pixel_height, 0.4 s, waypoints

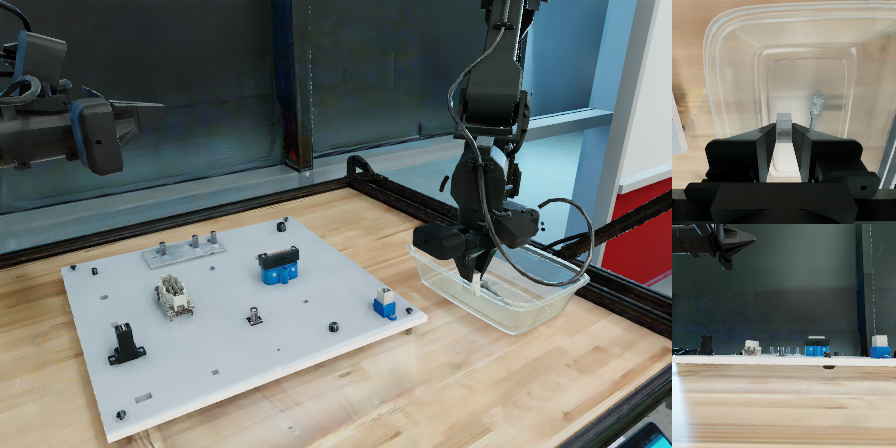R 191 363 657, 0 100 0, 84 0 54, 15. Camera 402, 0 40 92, 100 0 0

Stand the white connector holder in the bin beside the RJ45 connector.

R471280030500501500485
